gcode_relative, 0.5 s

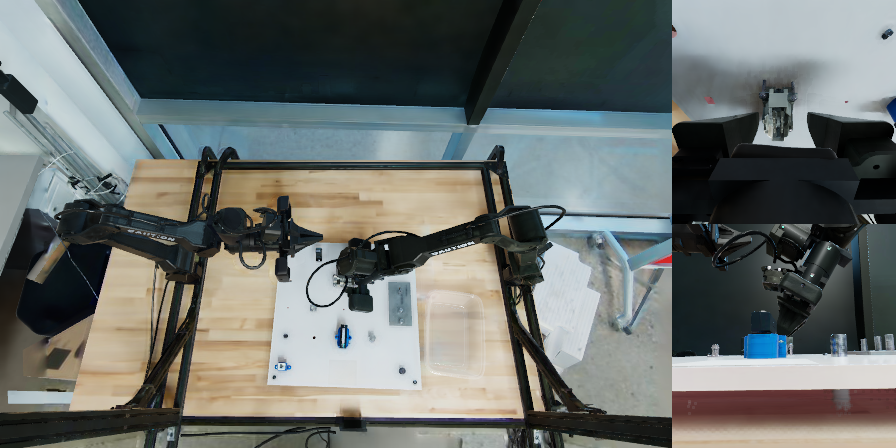R 476 24 57, 50 -2 -86, 2 100 -1, 49. Camera 500 314 1046, 0 -42 -91, -100 1 0

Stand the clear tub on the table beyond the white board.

G91 G1 X-41.8 Y9.6 Z61.8 A0.2 B-1.9 C5.8 S50.0
